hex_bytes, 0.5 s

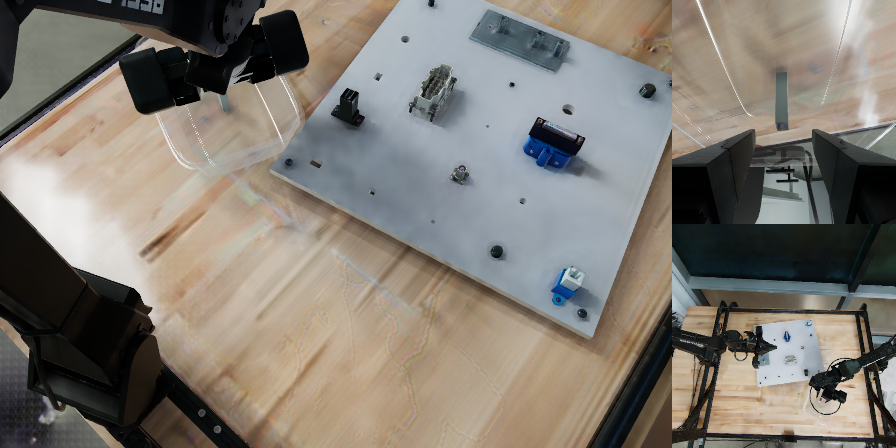R -137 484 443, -23 82 53, -92 -1 -38, 44. Camera 551, 1 89 46, 100 -1 0

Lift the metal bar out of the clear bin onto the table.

8457F38967A97F5793744
